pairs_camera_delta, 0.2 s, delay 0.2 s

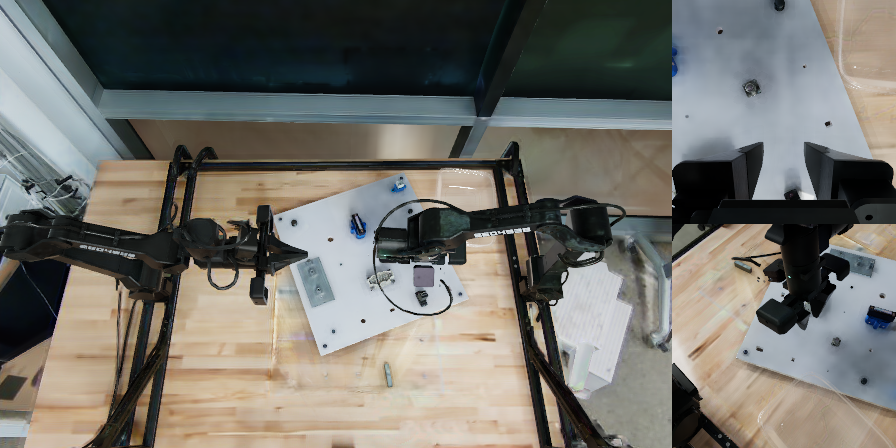R 192 69 1020, 5 18 98, 100 2 -6, 33. Camera 1065, 0 -42 -91

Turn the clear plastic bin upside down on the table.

position x=+47 y=-65 z=+22 rotation rx=+18.7 ry=+4.1 rz=+2.2 grip=+2
